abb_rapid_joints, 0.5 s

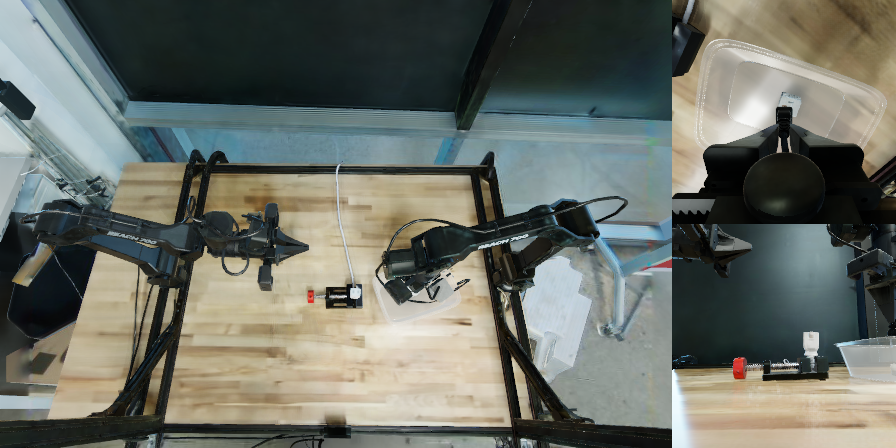R joints 7 90 65 -65 2 -119, 267 29 108, 1 -3 -100, -81 -59 1, 10. Camera 468 315 1034, 0 -43 -90, -100 -1 0
MoveAbsJ [7.5,90.2,65.2,-65.0,1.6,-118.9], vmax, fine, tool0;
g_MoveTo 10.2;

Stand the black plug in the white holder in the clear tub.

MoveAbsJ [6.9,88.8,60.4,-61.6,0.9,-110.0], vmax, fine, tool0;
g_MoveTo 0.0;
